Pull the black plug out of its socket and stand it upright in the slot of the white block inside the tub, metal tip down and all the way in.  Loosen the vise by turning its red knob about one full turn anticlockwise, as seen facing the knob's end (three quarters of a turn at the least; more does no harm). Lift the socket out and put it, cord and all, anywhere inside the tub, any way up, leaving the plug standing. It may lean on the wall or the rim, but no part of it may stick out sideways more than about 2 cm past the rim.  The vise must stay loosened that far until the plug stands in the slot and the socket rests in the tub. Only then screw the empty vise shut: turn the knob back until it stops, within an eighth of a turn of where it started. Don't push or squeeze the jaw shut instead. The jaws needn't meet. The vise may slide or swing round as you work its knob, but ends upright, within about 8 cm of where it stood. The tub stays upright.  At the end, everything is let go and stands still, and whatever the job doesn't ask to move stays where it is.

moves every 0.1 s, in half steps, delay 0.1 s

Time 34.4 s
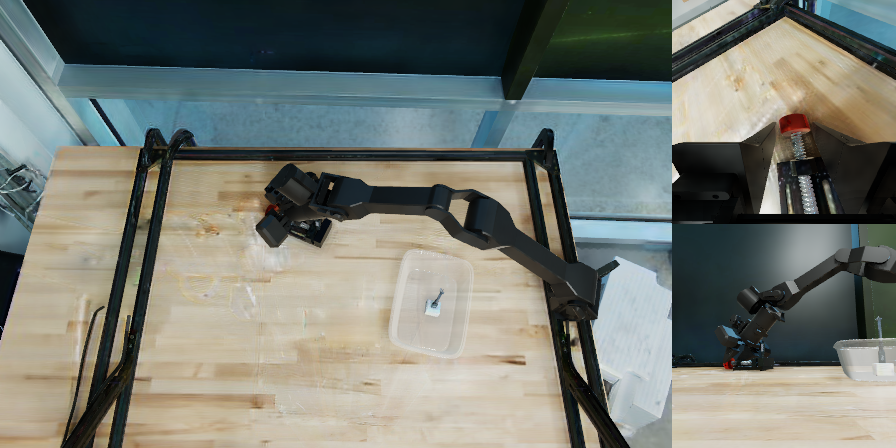C564 R463754387437572530556515582041

R501500502529502480500
R502502500529502480500
R500502500530500478500
R500500502530500478500
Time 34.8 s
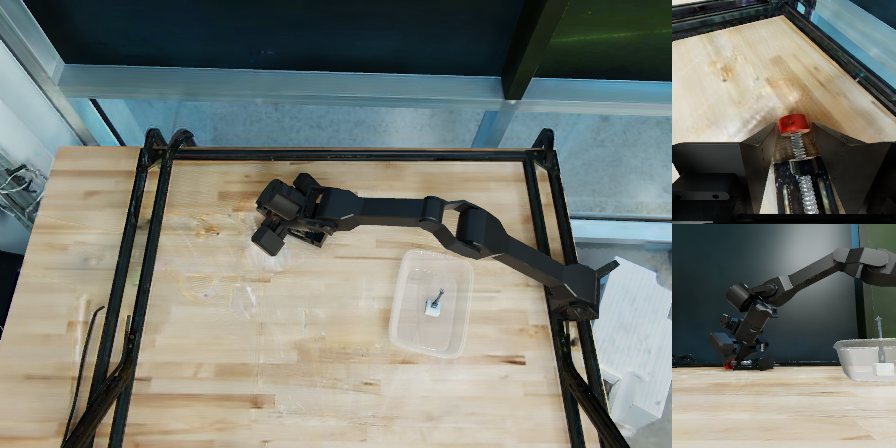C564 R463753387448572545556489582041

R500498500517500488487
R500502498505500497487
R500502502486502507494
R498498500474500516495
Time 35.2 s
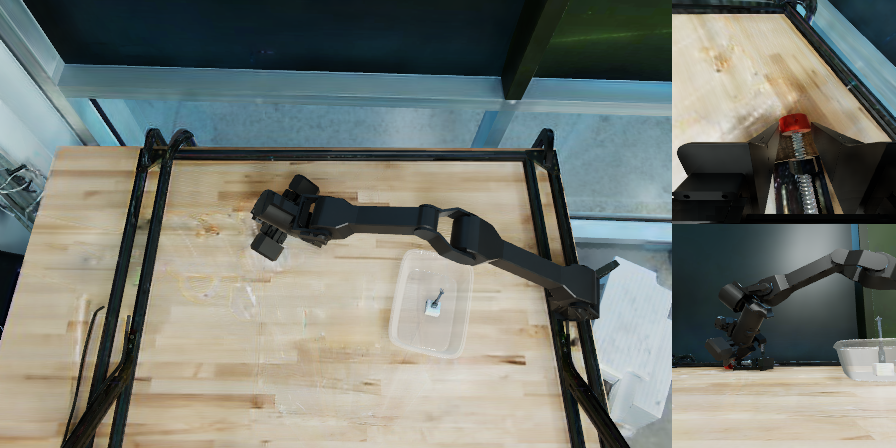C564 R463753387452571552554478581034

R500500500469498519495
R500502498471498520505
R500500500471500520500
R500500500468500521500
